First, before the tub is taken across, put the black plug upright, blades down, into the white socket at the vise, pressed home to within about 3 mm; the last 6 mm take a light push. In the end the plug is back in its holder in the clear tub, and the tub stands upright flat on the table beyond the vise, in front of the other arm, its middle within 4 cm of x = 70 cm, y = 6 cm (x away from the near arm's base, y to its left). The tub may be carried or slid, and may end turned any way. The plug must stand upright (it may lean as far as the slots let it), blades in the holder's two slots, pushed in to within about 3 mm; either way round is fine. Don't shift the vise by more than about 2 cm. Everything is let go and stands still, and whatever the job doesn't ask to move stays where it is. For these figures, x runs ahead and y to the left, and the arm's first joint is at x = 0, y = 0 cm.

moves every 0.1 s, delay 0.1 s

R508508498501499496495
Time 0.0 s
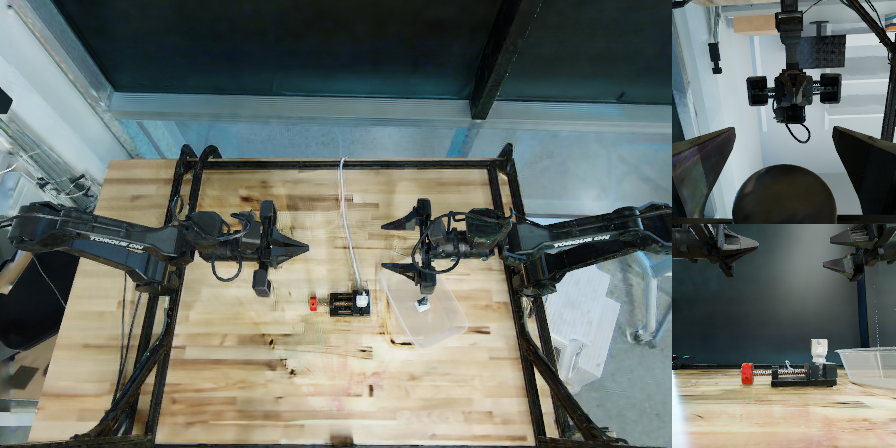C565 R522690327401511505494495400080

R516516495501498491495
R523523493501497488489
R527525492502496487491
R522521494502497489495
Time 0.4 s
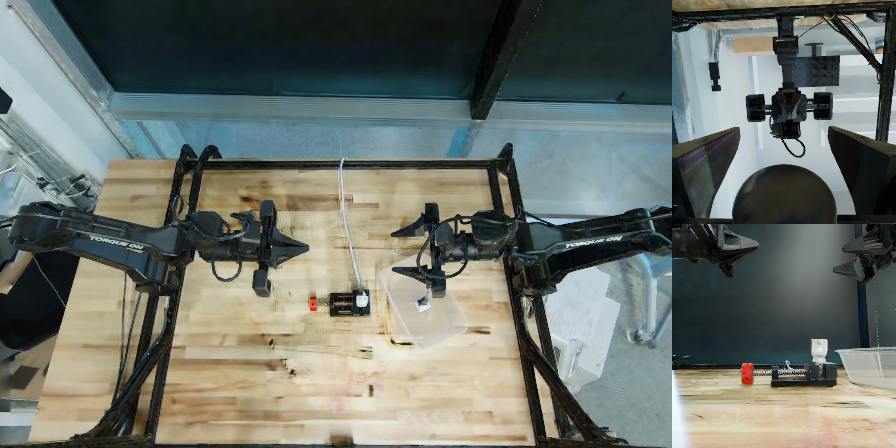C565 R529696325403522503496496400070

R522521494502497488491
R525523494501496487491
R522522495501497489495
R522521494502497489491
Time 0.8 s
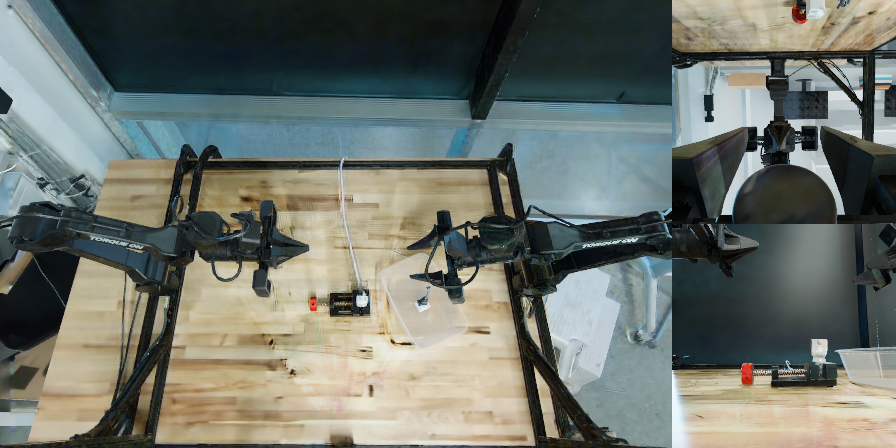C565 R538704323408538498501498400059

R525523492502496488492
R523521494502497488495
R523521494501497489491
R525523494502497487491
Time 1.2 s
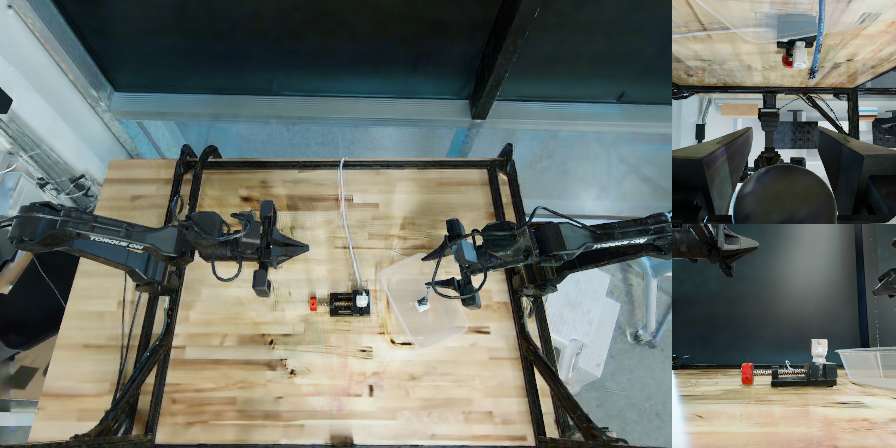C565 R548712320415552495505499400050

R522520495502497489495
R521521494501497489492
R523525493501497488493
R521524494502497488500
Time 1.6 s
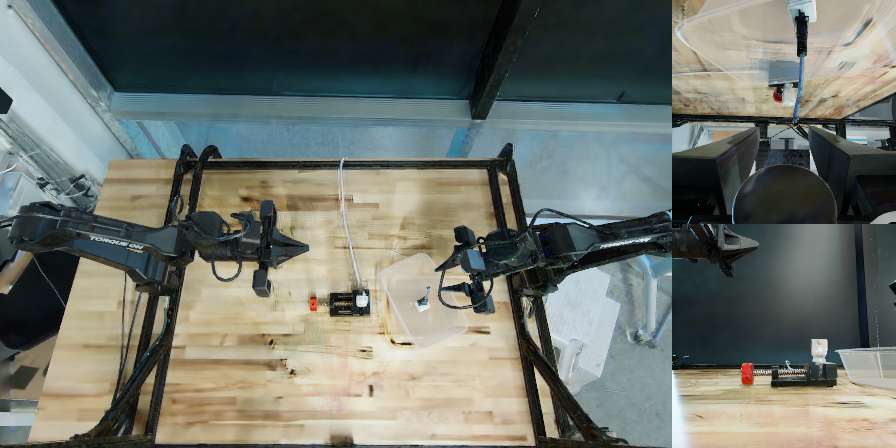C565 R557721317424565492510500400038

R511523495502498490500
R504523496501498491500
R502521495501498492500
R502518497501498493500
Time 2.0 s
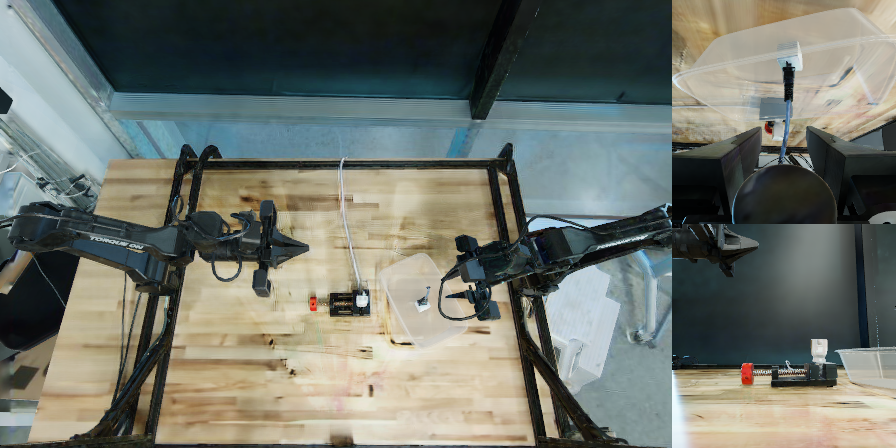C565 R561729315433574491513500401036

R501511498500499496500
R499509499
R496508499
R496509499
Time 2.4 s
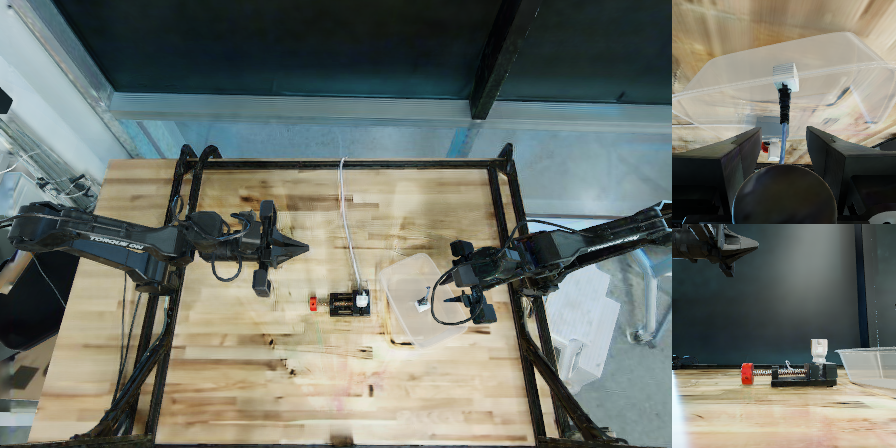C565 R561734314438578491515500401036

R497508499
R498506499500500499500
R498506499
R497506499
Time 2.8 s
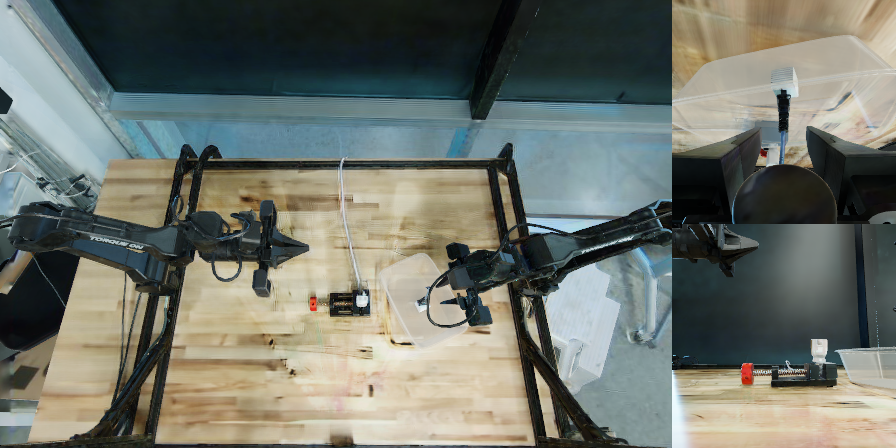C565 R560736314439578491515500401036

R498506500
R499504500
R500502500
hold
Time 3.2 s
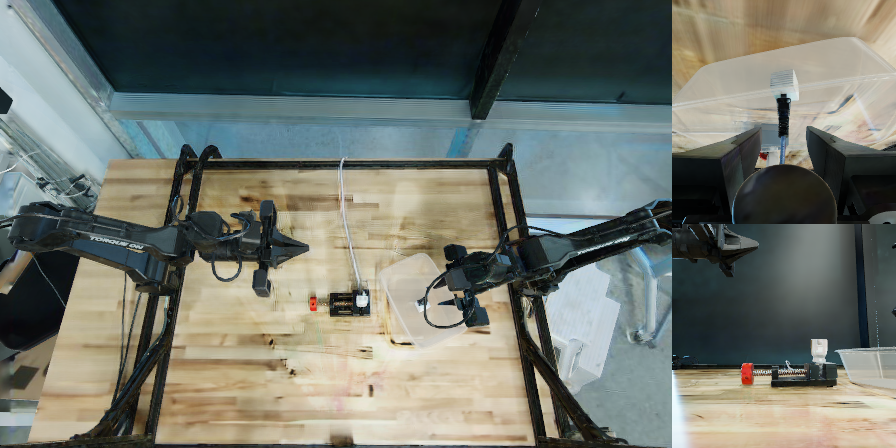C565 R559738314439578491514500401036

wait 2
R494508499501499500500
R487515498
R485515498500499501495
R487513499500499501495
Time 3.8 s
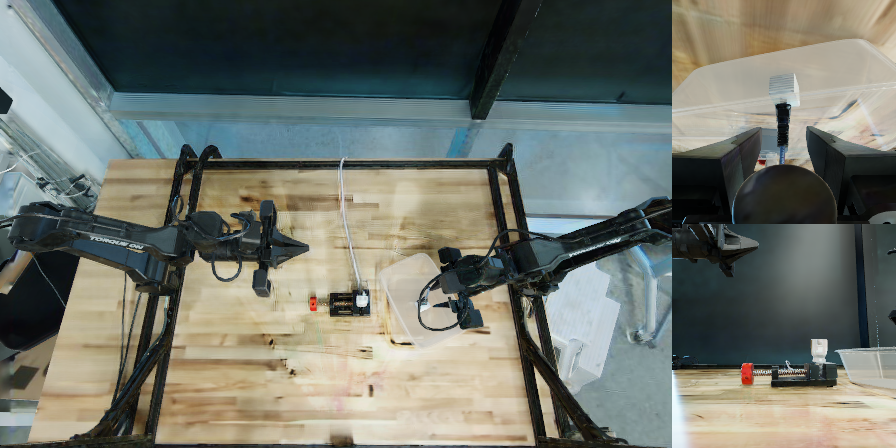C565 R556742313439579491515500401035

R490512499500499500489
R491513499500499500492
R495508499500500500471
R499503500500500500475
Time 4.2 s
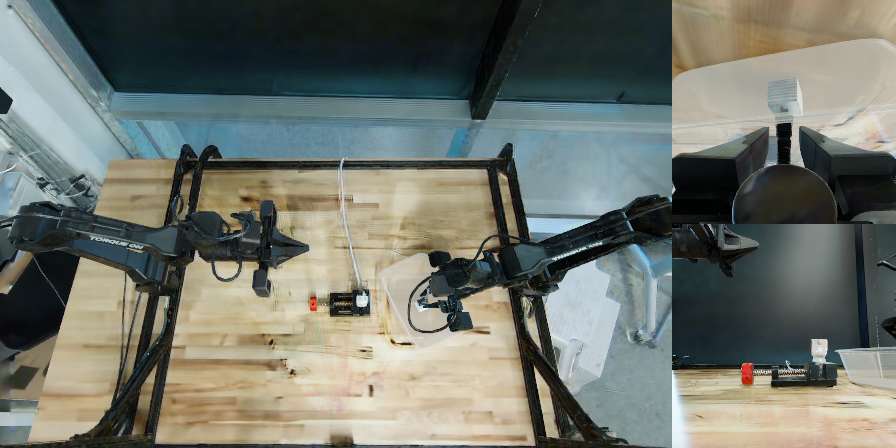C565 R551746313438578490516500401018

R500500500500500500488
R500500500500500500488
R500500500500500500488
R500494500
R500486500
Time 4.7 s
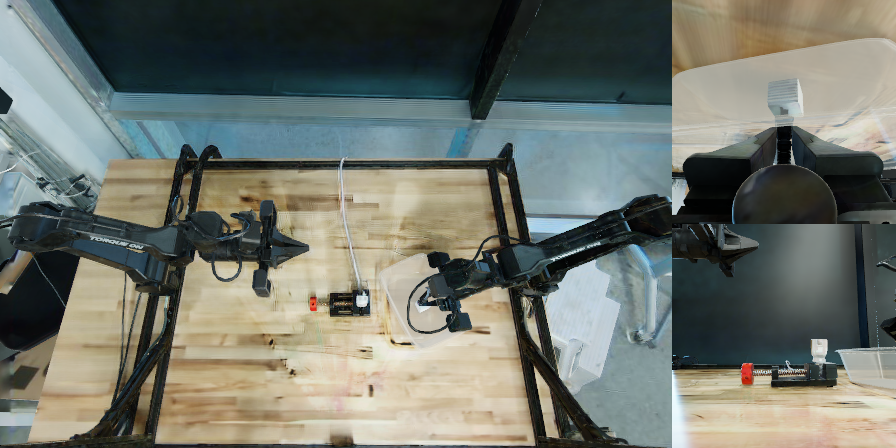C565 R551746312438578490517500401012

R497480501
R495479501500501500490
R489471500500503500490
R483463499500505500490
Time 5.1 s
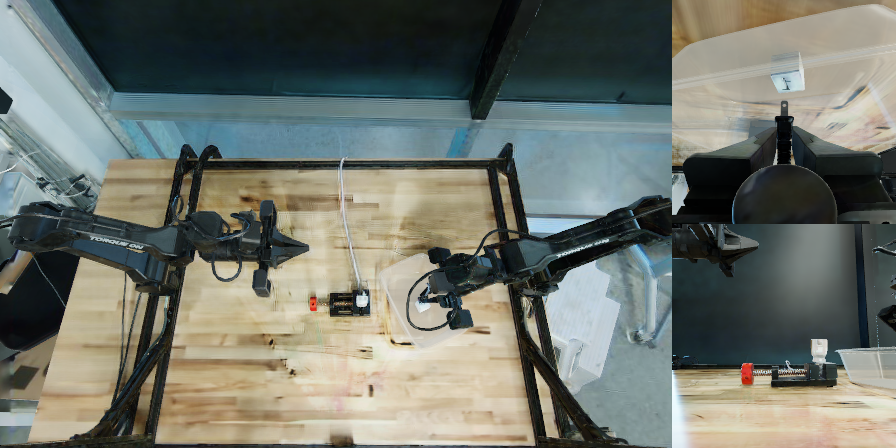C565 R550739313439578490516500401012

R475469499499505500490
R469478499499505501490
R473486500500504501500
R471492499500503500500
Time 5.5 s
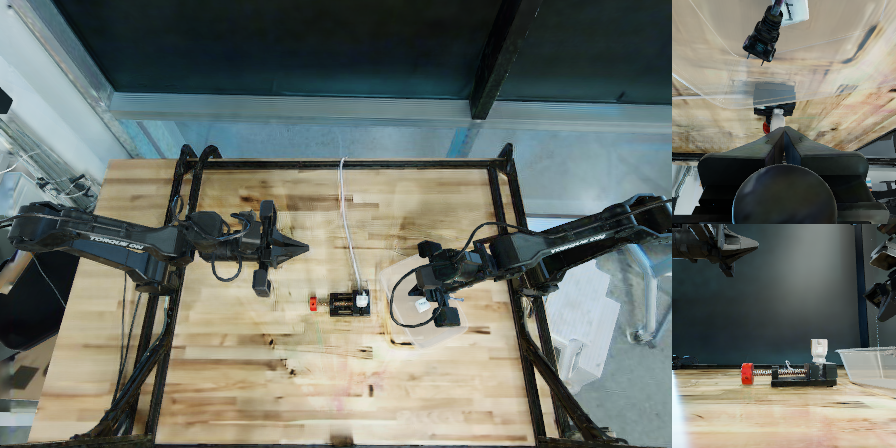C565 R540728312438578494510499400000

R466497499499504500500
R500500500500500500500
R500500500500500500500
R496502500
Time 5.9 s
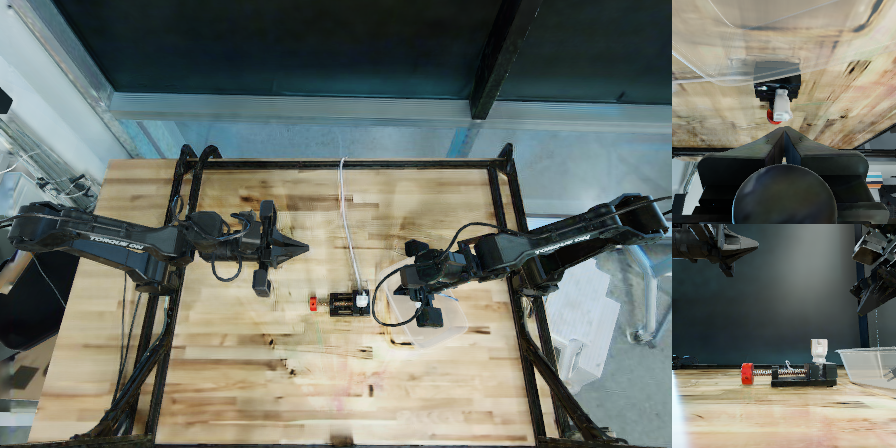C565 R533727312438578495506499400000

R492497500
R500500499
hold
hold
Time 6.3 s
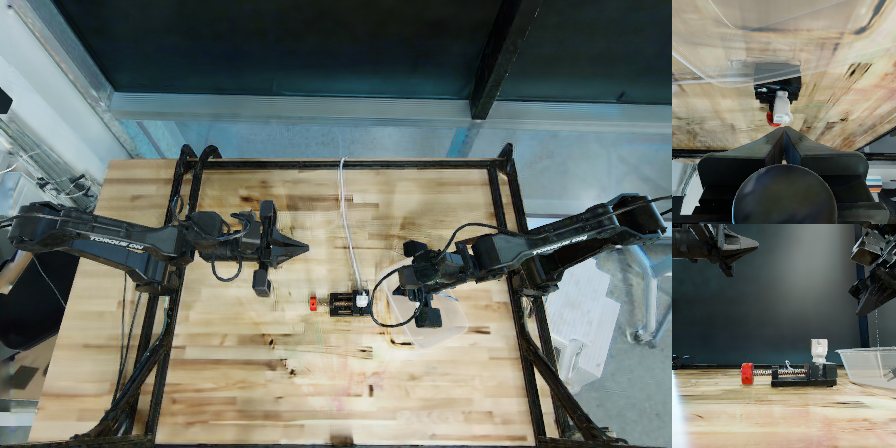C565 R532727312438578495506499400000

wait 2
R500500500511487501514
R500500500522474502510
R500500500532462503517
R500500500536458503509
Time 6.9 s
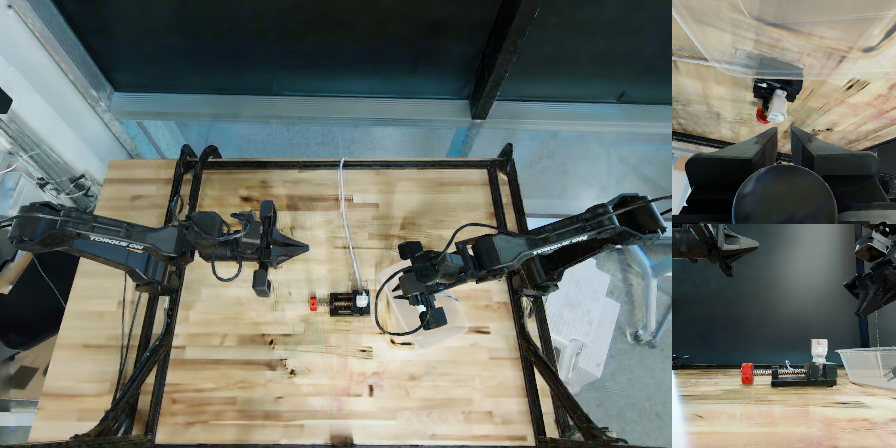C565 R532727312438578495530518406012

R500501500538455503514
R500500501538455503509
R500500500537455504505
R500501500538455504500
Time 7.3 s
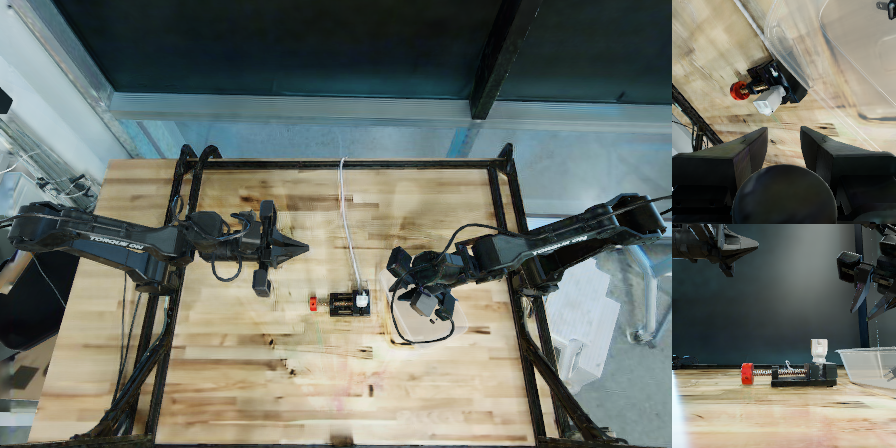C565 R532727312438578496573555460027

R500500500538456504500
R501500500538456503500
R501500500537457503500
R500500500536457503500
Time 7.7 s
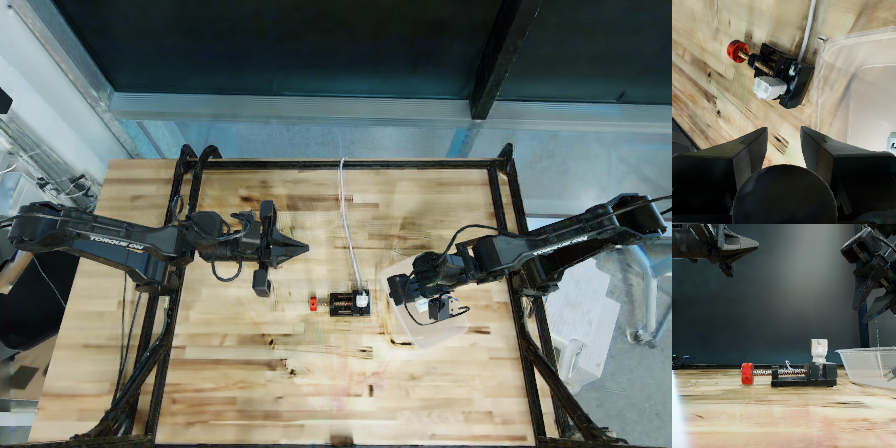C565 R532727312438578496571558540027

R513501503526470498500
R527502507518482492500
R535505509512490490500
R535506510512490491500
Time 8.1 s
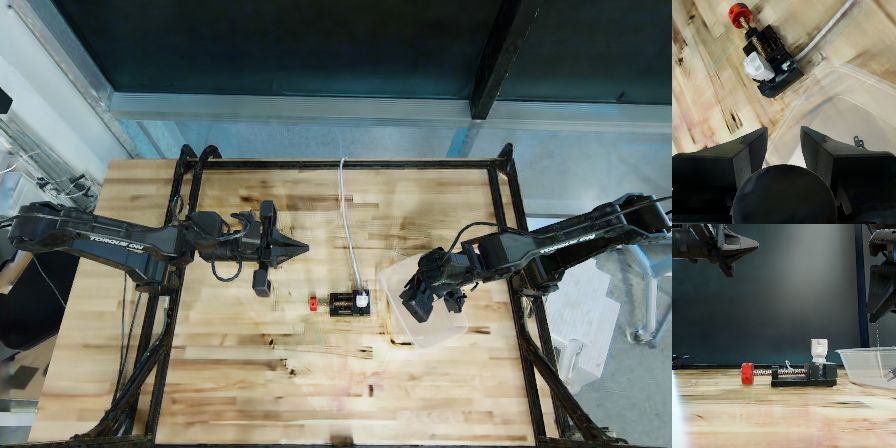C565 R540727314446584499549533581027

R527506508509492494500
R521509506508493495500
R518510505507494495500
R517511504507494495500
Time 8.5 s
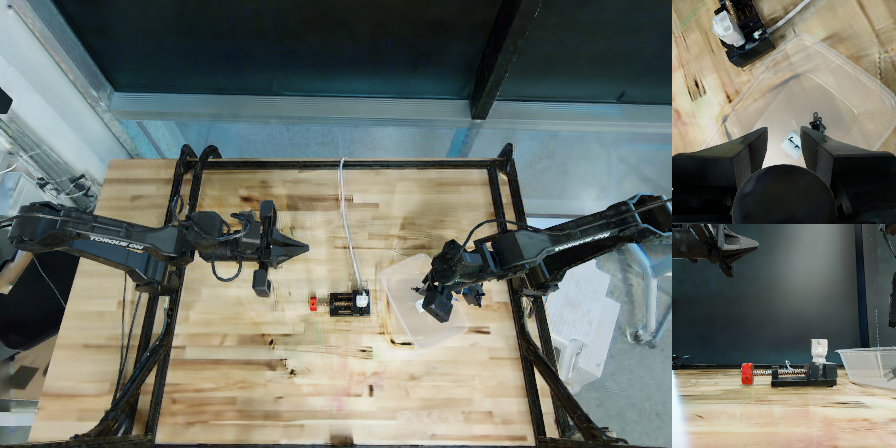C565 R550731317453588504542519589027

R514508504505495496500
R509505503503497497500
R506506502503498498500
R505507501504497498500
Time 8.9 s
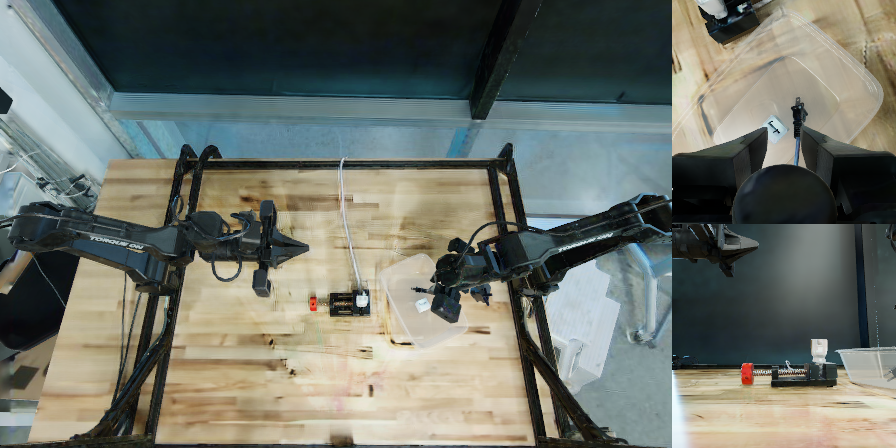C565 R554733318456590506538513591027

R505507501504497498500
R503506501503498498500
R504506501503498497500
R503505501503498498500
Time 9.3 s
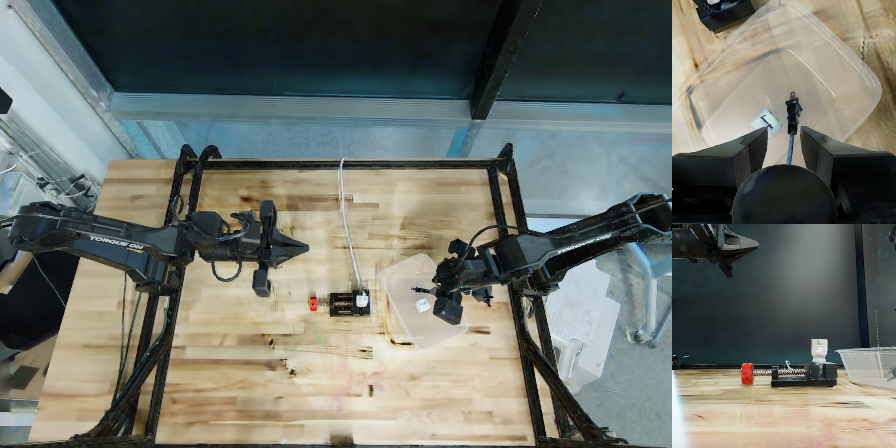C565 R556735319459591508536508593027

R504506501503497498500
R503504501
R501502501
hold
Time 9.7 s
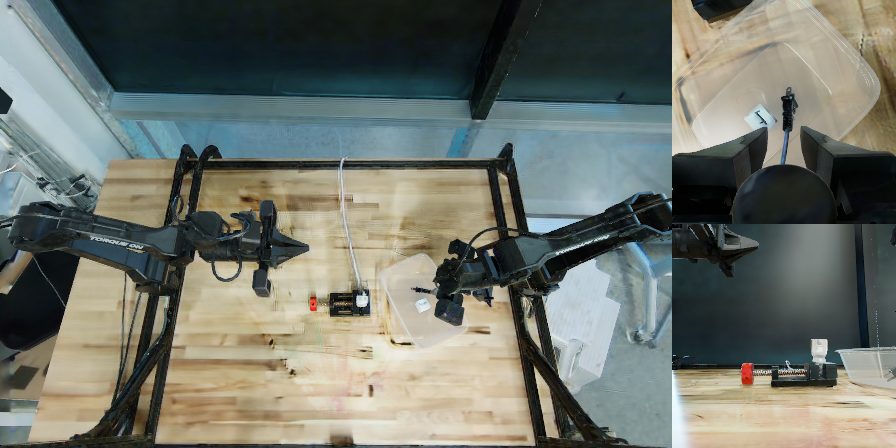C565 R557737319460591510533504594027

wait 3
R498506500503499494500
R495512501506498487500
R493513501507497484500
R493514501507497484500
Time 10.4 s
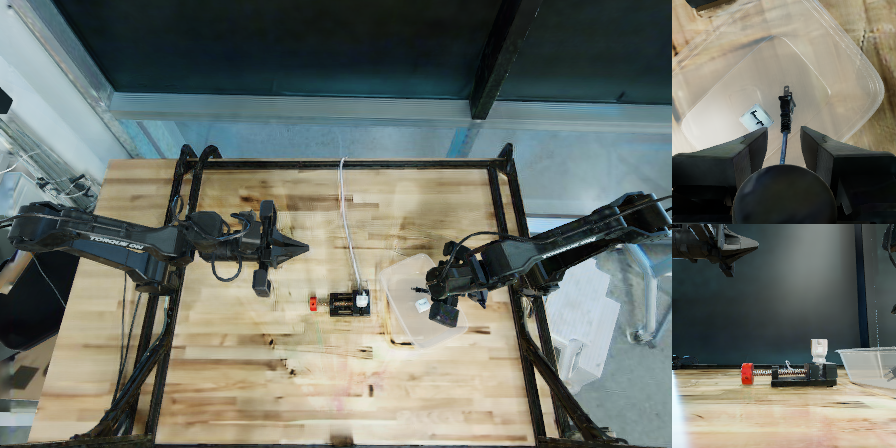C565 R555740319471595514531496595027

R495513502507498485500
R496513502507498485500
R497512503505498489496
R497511502503499493500
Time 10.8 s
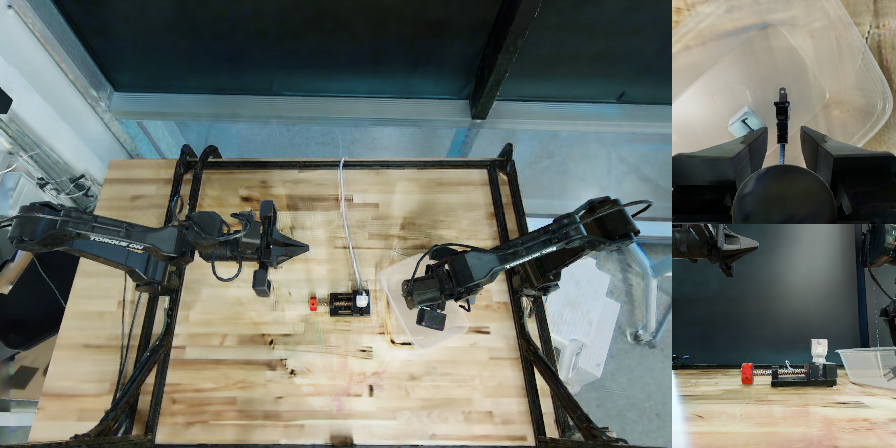C565 R554745320490597522526481595026

R498510502502499497500
R498511503
R499511503
R500511502
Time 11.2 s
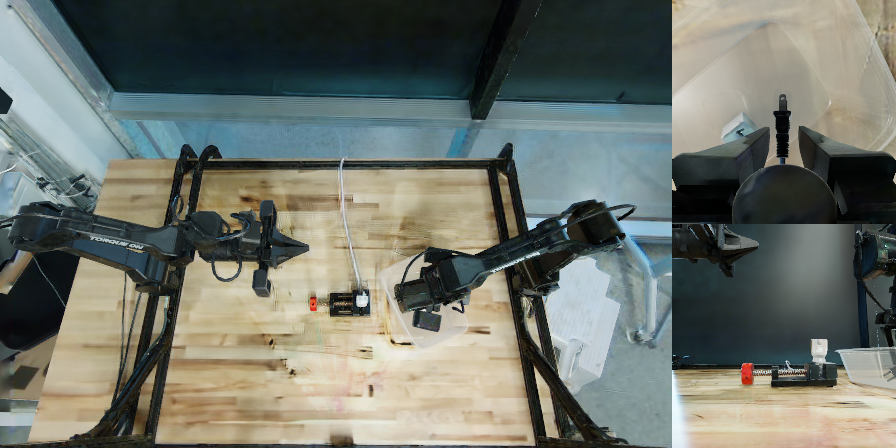C565 R553749321494597524524478595024

R500506502500500500476
R500502500500500500476
R500500500500500500488
R500500500500500500488
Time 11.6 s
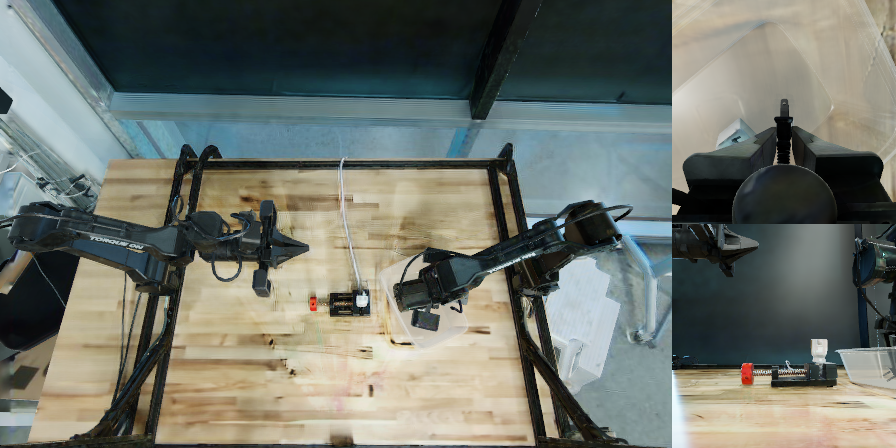C565 R553751322494597524524478595012

R500500500500500500488
R500493500
R500485500
R498474500498503506490
R498468500495505512490
R492465497494506516490
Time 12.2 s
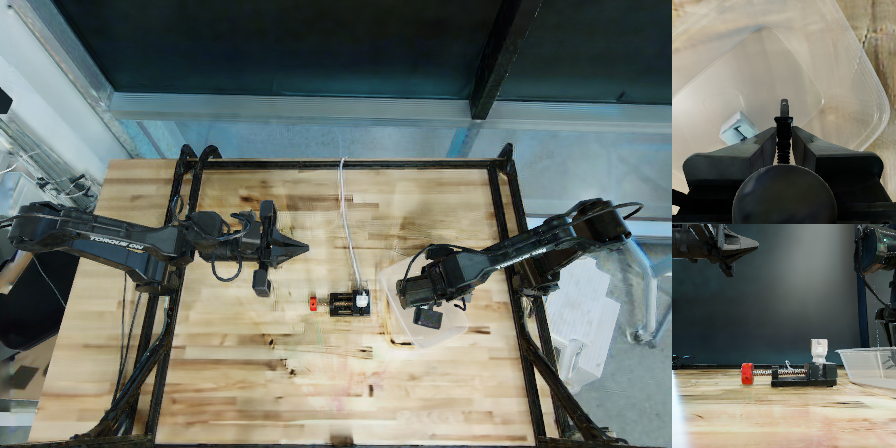C565 R553744322490597523527481594012

R487465495494506517490
R481470494494507516490
R479476494495506515490
R486487496497503509490
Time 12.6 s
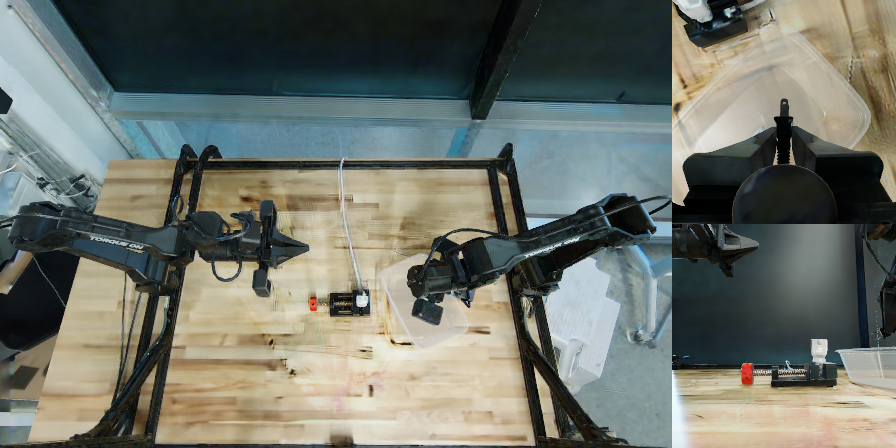C565 R545731320468593517539497592012

R495496499499501503490
hold
hold
hold
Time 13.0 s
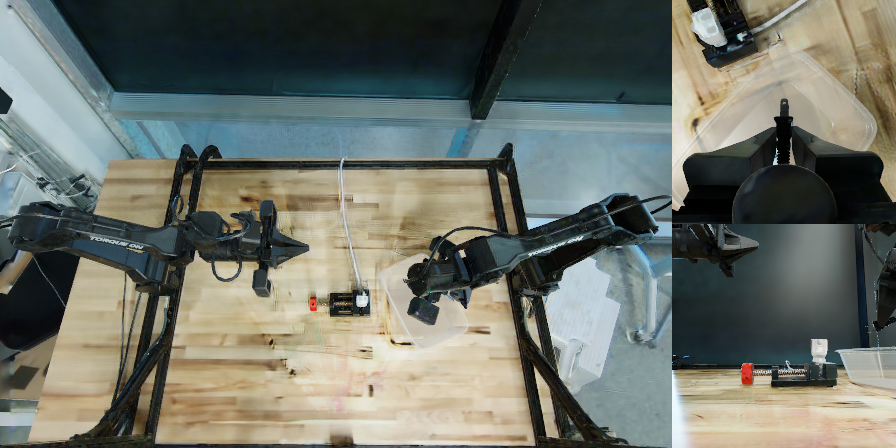C565 R544730319466593516540498592012

R500499500493517503490
R500499500486535506490
R500500500480548508490
R500501500479552508490
R500500500478554509490
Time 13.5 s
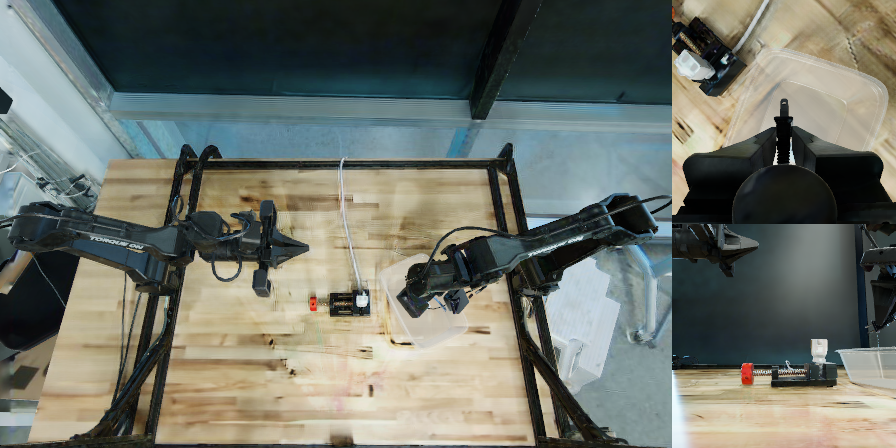C565 R544730319466593516583521552012

R500500500478555509490
R501500500478554509490
R500500500478554509490
R500500500478554509490
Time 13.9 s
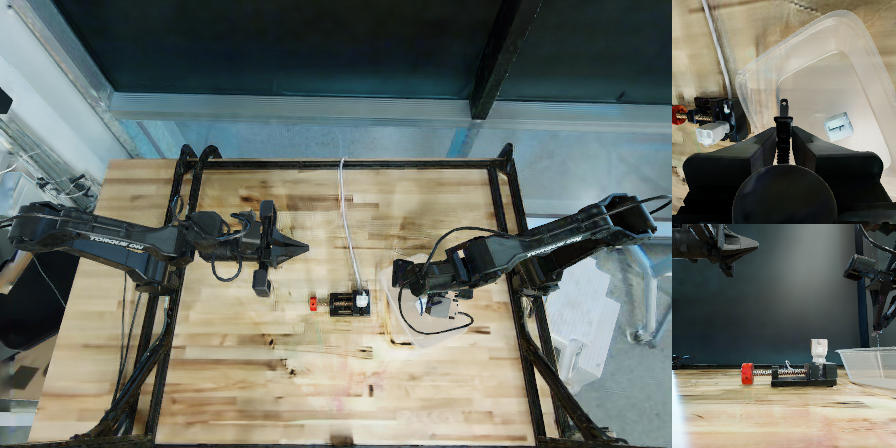C565 R544730319466593516592536483012

R500500500478554509490
R500500499478554509490
R500500499478554509490
R490498497483534510490
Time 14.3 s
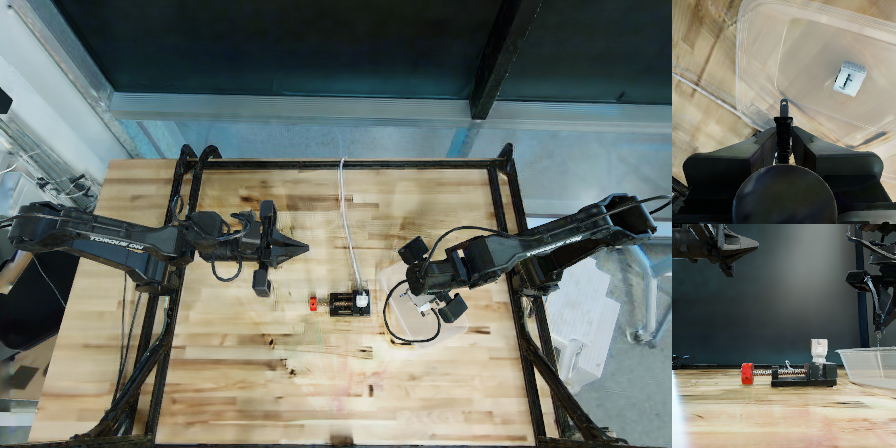C565 R544730319466593516546531417012

R480497495489515512490
R474496494491505513490
R472495493490505514490
R472495493490505515490
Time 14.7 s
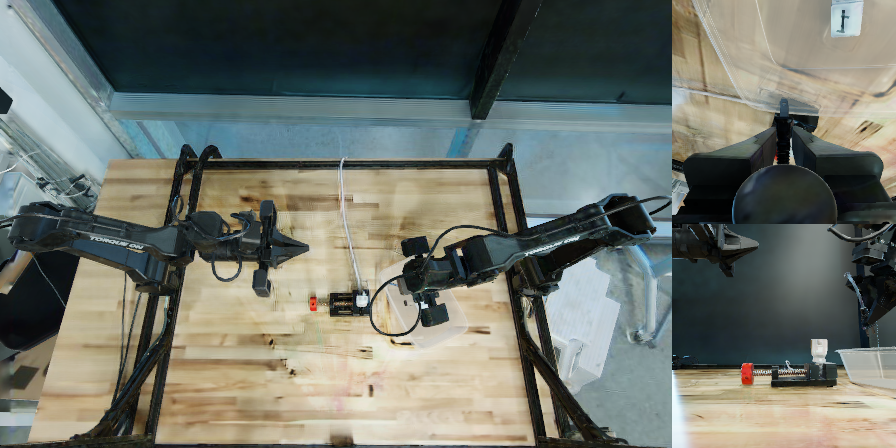C565 R536729317454588511519521404012

R472495492490505515490
R472494493489506514490
R474494493490505513490
R484497496494503509490
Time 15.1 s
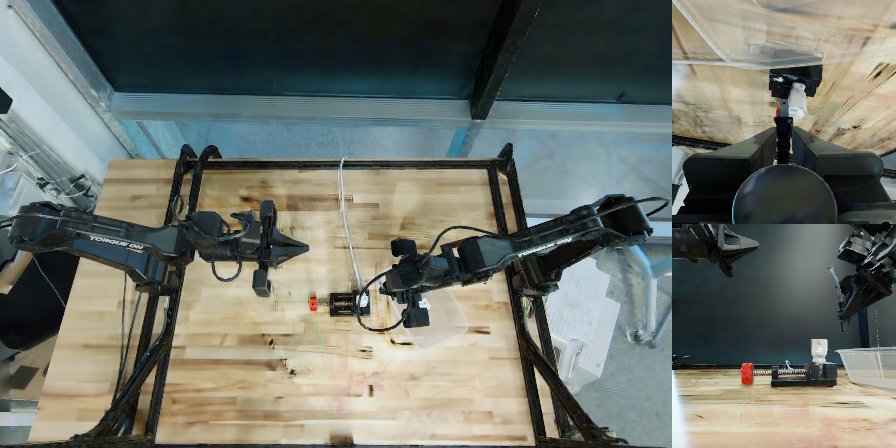C565 R524727315437578503508511401012

R487499496495503507490
R486499497494503507490
R485497496494503508490
R489498497496503506490
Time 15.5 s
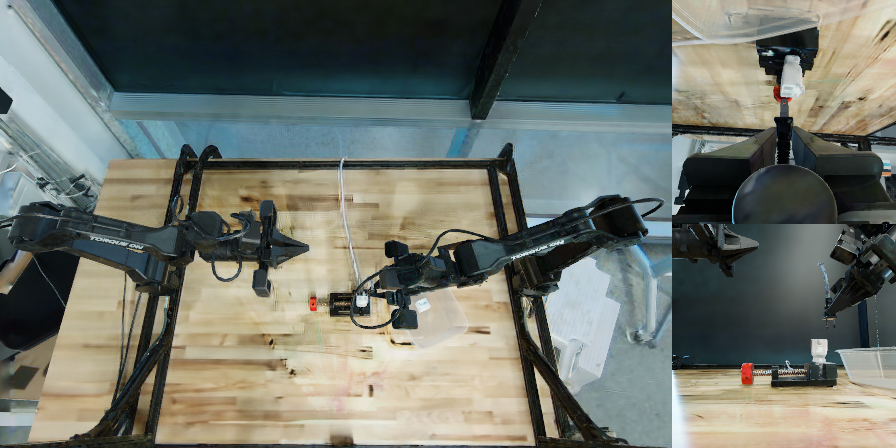C565 R518726313429570501503504400012

R493503498497502503490
R495505499498501502490
R496506499
R497505499499500502490
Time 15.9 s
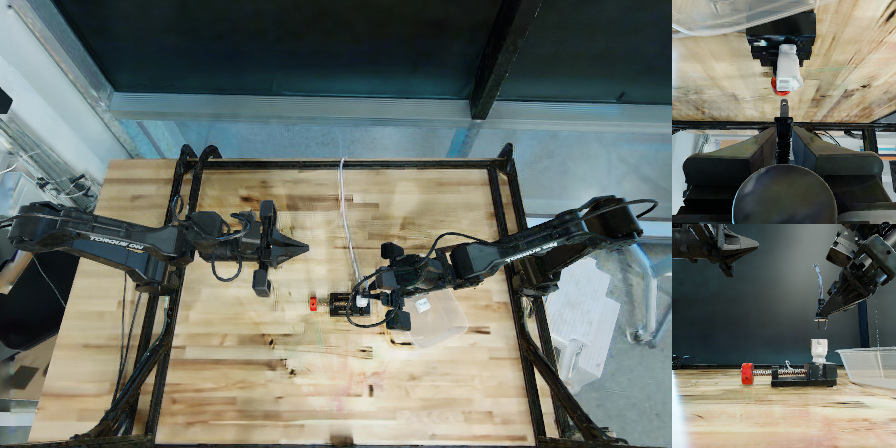C565 R515727313425566500500500400012

R497506499
R497505499499501502490
R498503499
R500502499
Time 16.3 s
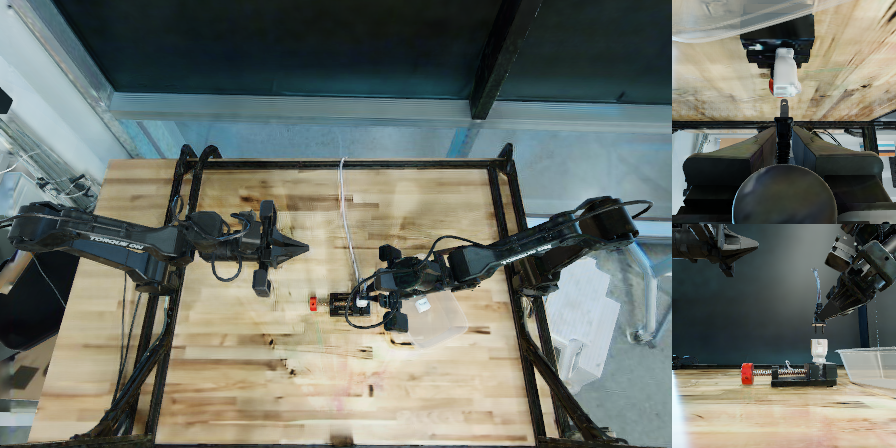C565 R514729312424565500500499400012

hold
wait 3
R499502500
R499505500
R500508500
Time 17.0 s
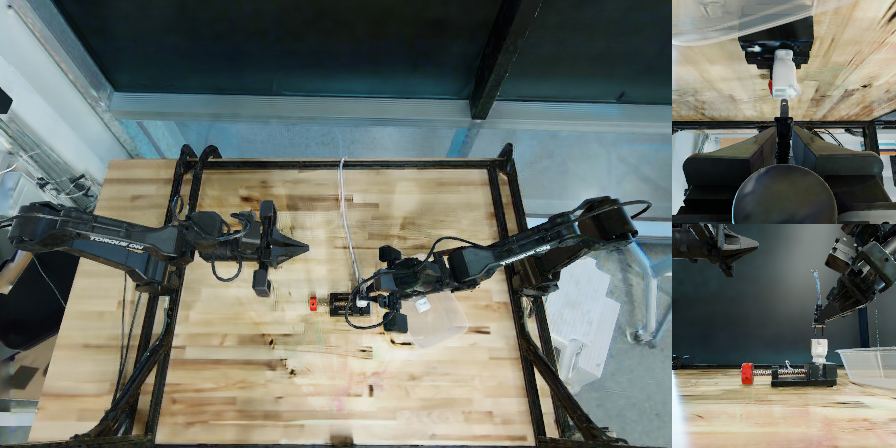C565 R514729312424565500500499400012

R500509500
R500508500
R500507499
R501507500
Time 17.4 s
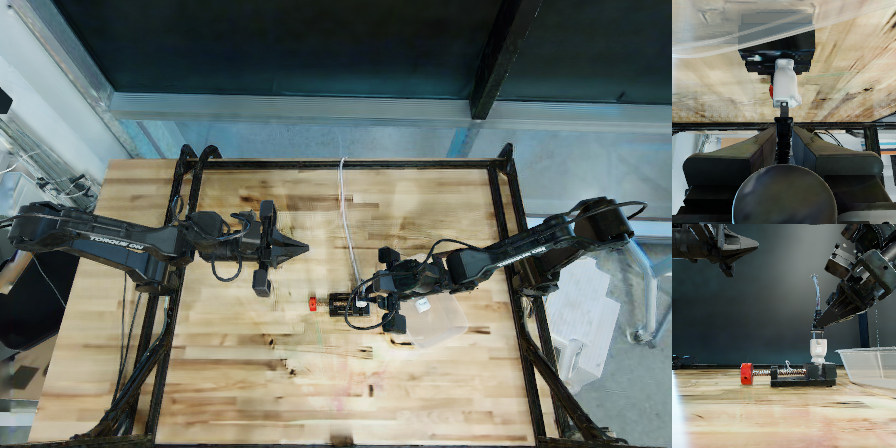C565 R513732312423564500499499400012

R501509500
R501507500
R501508500
R501506500
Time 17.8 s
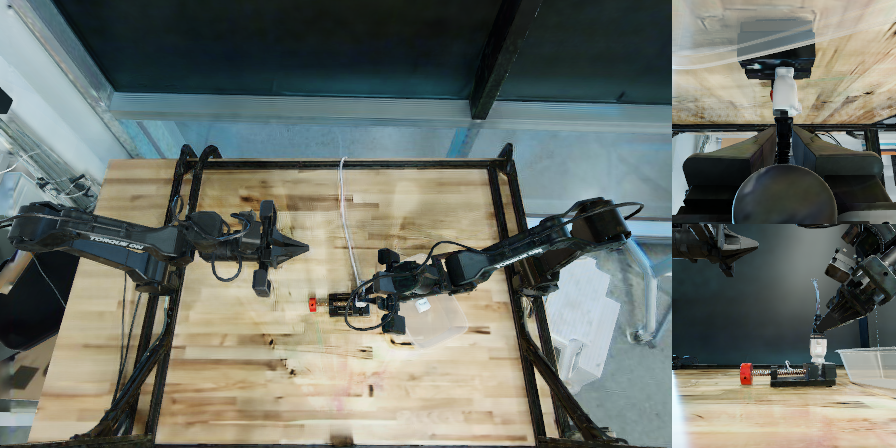C565 R513734312423564500499499400012

R501505500
R502504500
R502504500
R502504500
R502504500
R501503500
R501502500
R501503500
R501502500
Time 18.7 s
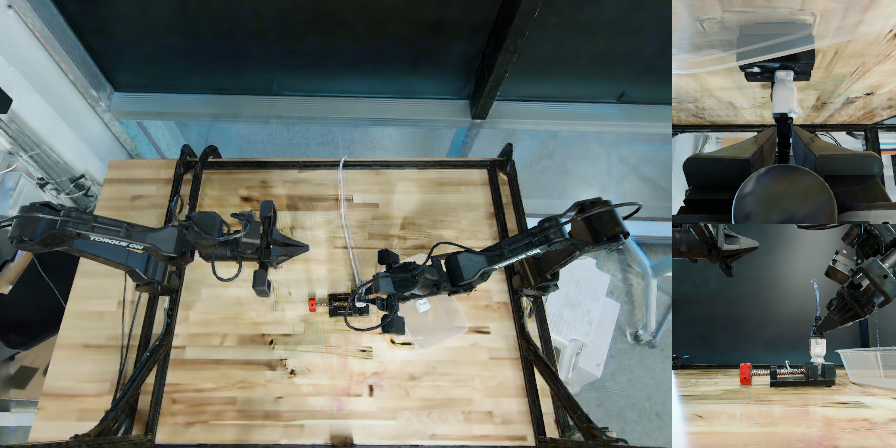C565 R513734312423564500499499400012

hold
hold
R500500500500500501514
R500498500500500501509
R500500500500500494507
